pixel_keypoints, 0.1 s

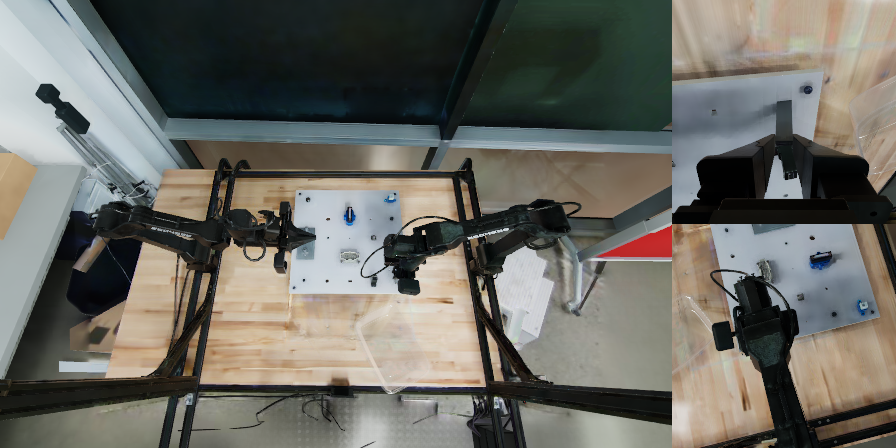R 186 158 987, -30 55 78, -2 81 -58, 16. Camera 1041, -1 -42 -91

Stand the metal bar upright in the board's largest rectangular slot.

R584556497560572495561581506
